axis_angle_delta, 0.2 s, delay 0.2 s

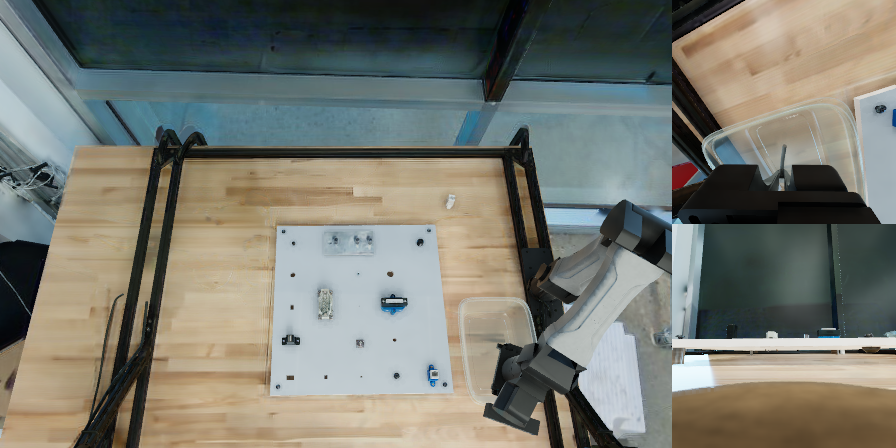R 115 152 49, -4 -3 -100, 94 -34 -3, 6. Camera 485 283 1040, -1 -40 -92, -100 0 1

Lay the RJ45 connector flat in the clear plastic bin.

position: -0.2 -1.3 -1.9; rotation: -0.75 -0.34 0.57 4.4; gripper: 0.0
